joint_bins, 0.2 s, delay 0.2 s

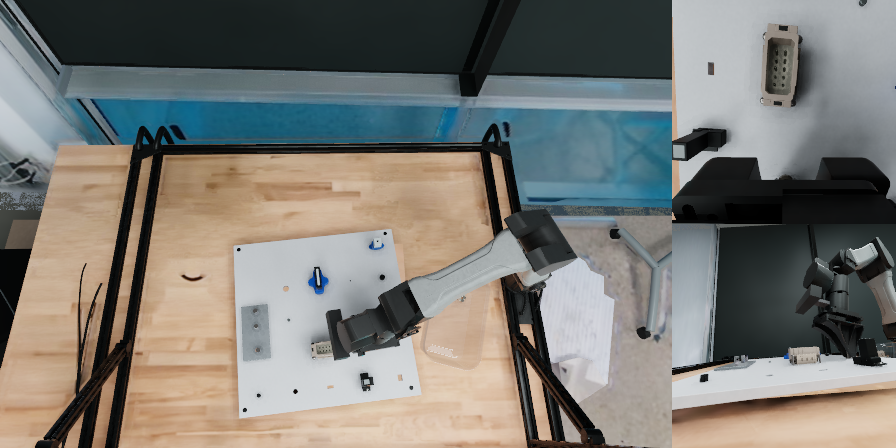R joints 22 109 78 -47 2 11, 327 131 45, 20 3 -98, 19 -98 1, 16. Camera 446 308 1057, -2 -40 -92, -100 1 1

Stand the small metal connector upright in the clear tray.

131 106 116 119 130 140 1
